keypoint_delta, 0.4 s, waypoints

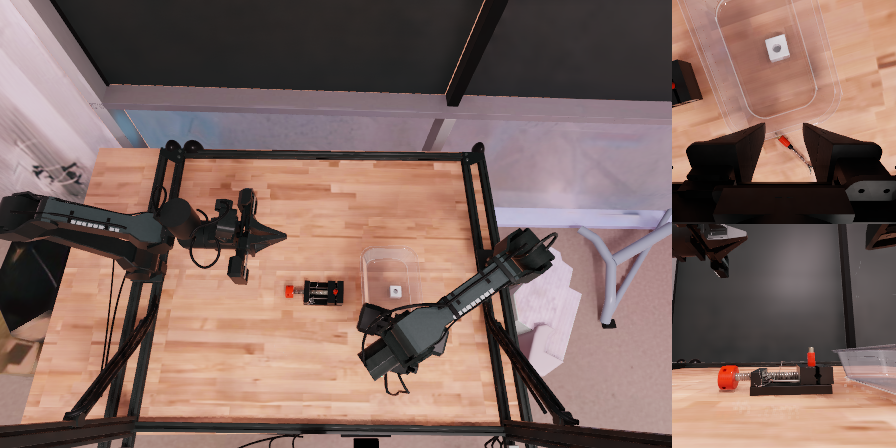R 182 921 163, 5 96 28, 96 3 -28, 39. Camera 1017, 4 91 41, 100 -5 0

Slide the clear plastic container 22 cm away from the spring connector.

R505495556516504502497508449
